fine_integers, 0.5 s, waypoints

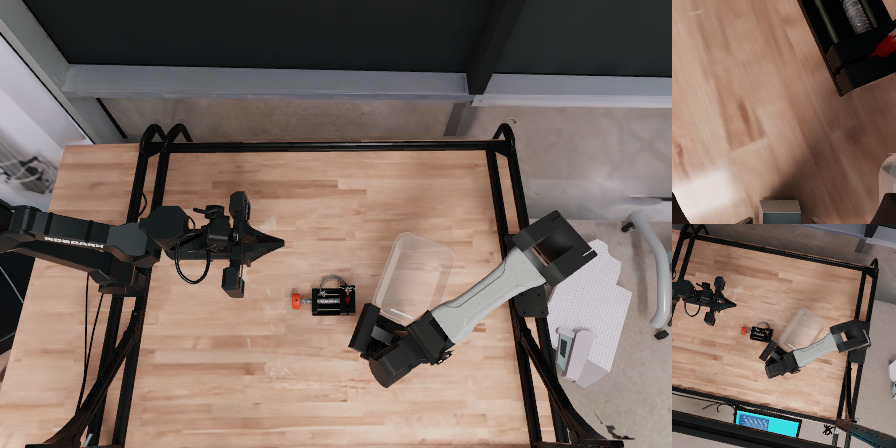R 322 172 19, 38 -18 -91, -39 -92 2, 45. Camera 450 315 1068, -1 -40 -92, -100 1 0
32224,17156,1887,29151,-5800,6370,4450

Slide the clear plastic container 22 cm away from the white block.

29376,13322,9556,26485,-4307,8178,4414
